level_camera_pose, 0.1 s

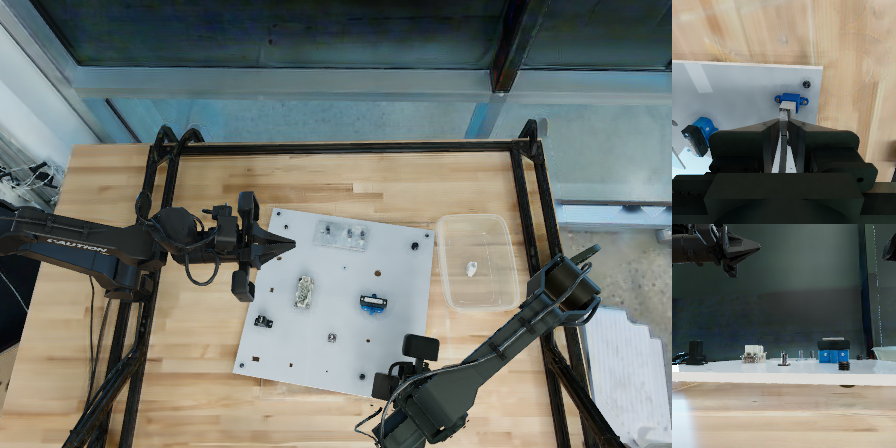R 102 949 86, -16 96 25, -19 22 -96, 8. Camera 1039, -3 91 40, 100 3 0
R525737272484596525481522404008

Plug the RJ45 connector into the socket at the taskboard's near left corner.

R526738271484595525481522404000
